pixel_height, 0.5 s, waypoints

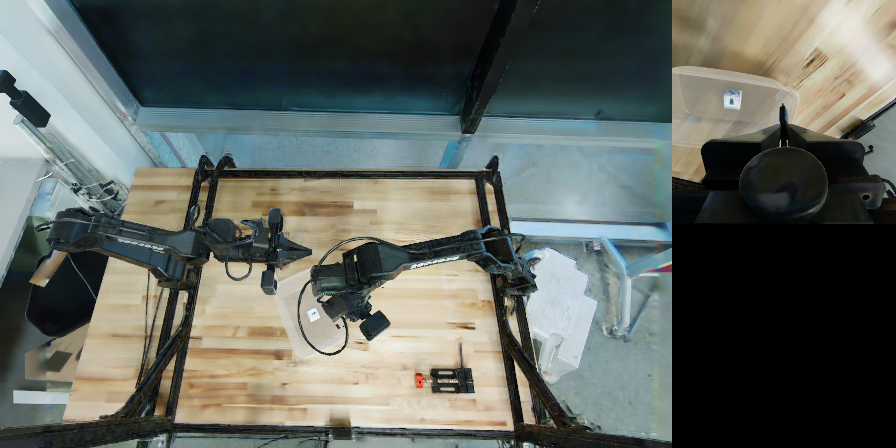R 11 891 180, -18 95 -25, 61 -9 -79, 7. Camera 1046, -2 91 42, 100 2 0

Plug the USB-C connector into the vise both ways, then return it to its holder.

R318307118502540505493
